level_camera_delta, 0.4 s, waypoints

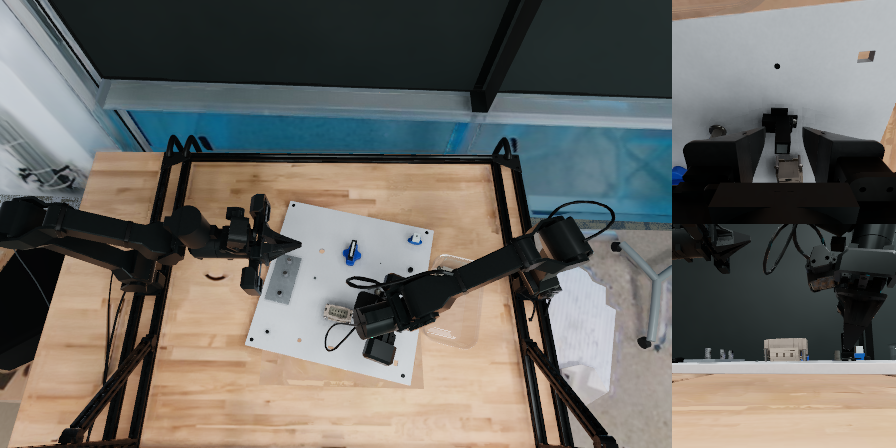R 93 965 204, -25 96 8, -32 0 -95, 36. Camera 1022, 0 91 42, 100 0 0

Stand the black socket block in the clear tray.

R500500500500500500464
